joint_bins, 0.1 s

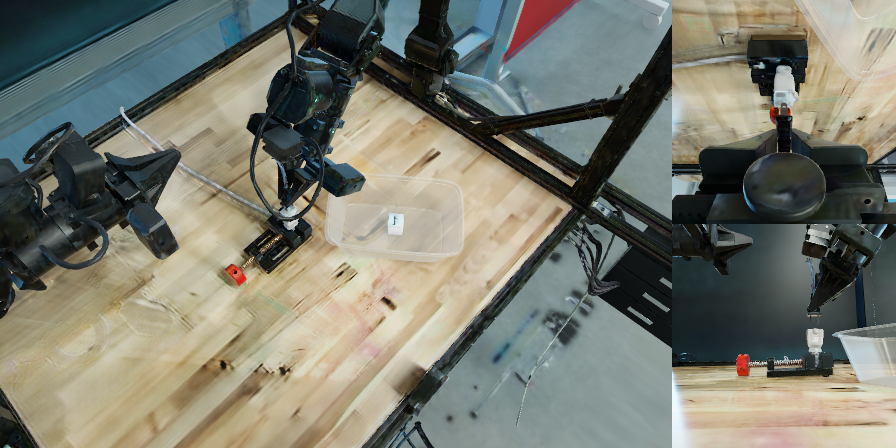R joints 10 95 65 -25 5 7, 417 55 118, 58 1 -82, -2 100 0, 12. Camera 693 430 747, -39 -38 -84, -70 71 -1

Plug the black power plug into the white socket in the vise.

128 128 127 129 128 128 0
